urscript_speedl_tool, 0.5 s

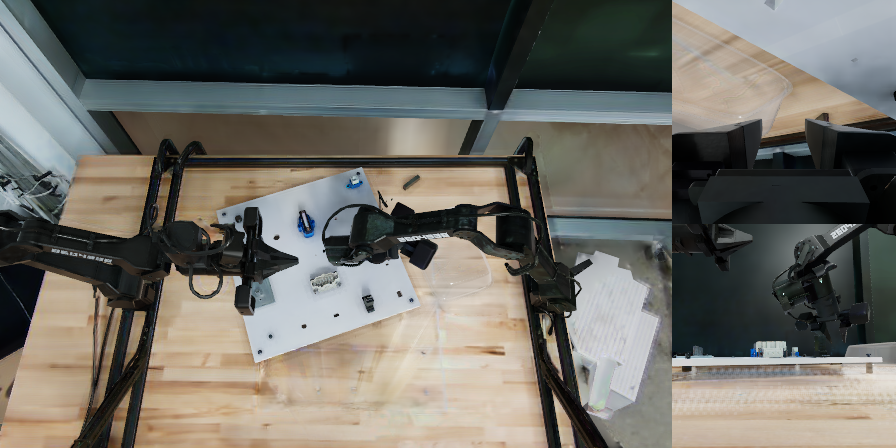R 138 975 436, 39 73 55, -84 3 55, 35. Camera 1053, -1 91 42, 100 1 0

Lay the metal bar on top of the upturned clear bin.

speedl(in_tool([-0.133, 0.112, 0.134, 0.27, 0.35, 0.42]), a=5)
rq_move(140)
